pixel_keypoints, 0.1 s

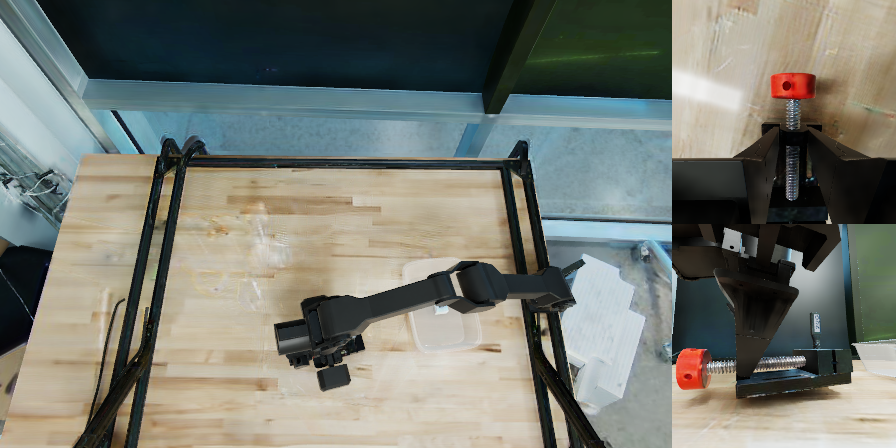R -32 271 999, -14 45 88, -26 -88 41, 20. Camera 1056, 1 -42 -91

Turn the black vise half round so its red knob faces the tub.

R493664498489691502485678493
